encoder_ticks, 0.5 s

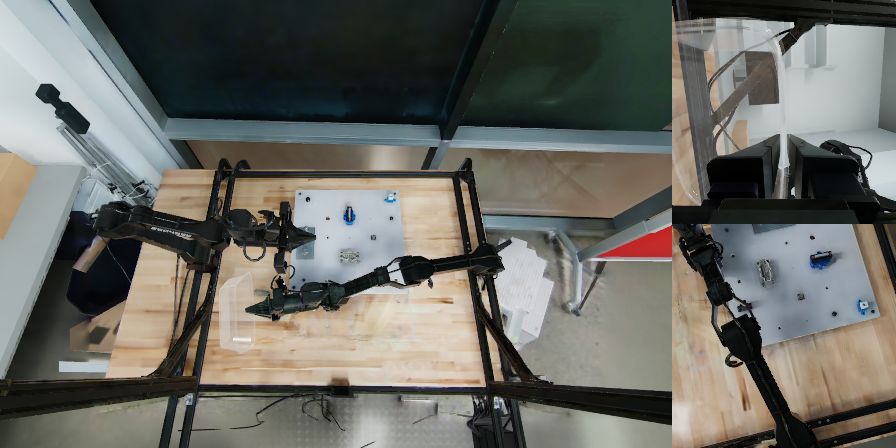R joints 14 167 129 51 2 89, 722 173 131, 96 20 22, -21 -4 98, 6. Camera 470 319 1041, 1 -42 -91, -100 -2 -1
2205,3946,3514,2626,2071,3062,6

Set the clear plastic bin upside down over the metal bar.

2208,3897,3452,2548,2074,3065,16
